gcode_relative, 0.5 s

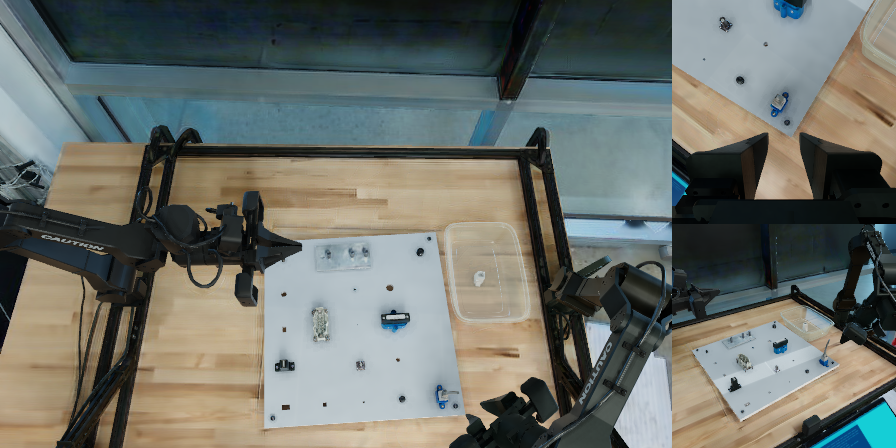R 232 237 143, 30 -36 -88, -81 -59 -3, 29. Camera 469 310 1028, 1 -43 -90, -100 -2 0

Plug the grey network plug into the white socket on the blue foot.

G91 G1 X-0.4 Y-0.6 Z0.4 A0.0 B0.2 C-0.2 S30.2
